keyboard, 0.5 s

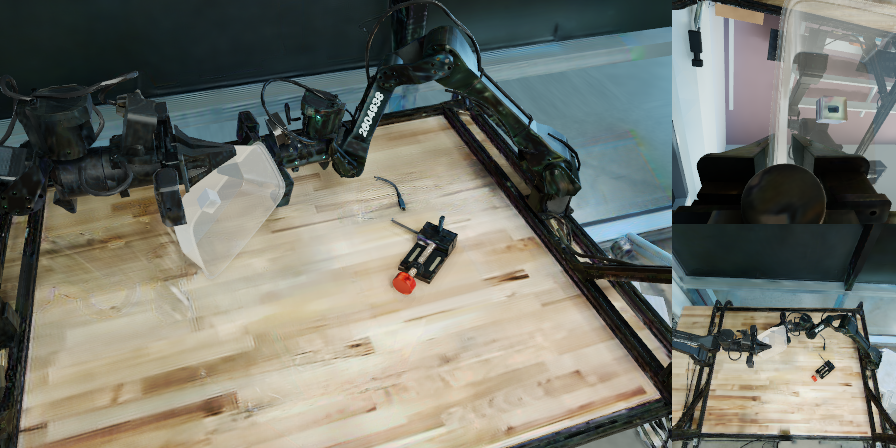R -193 571 715, -86 -15 -48, 46 17 -87, 16. Camera 700, 0 70 71, 100 1 0

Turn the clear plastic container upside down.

> d35 f19 w18 i5 e3 l7 z3
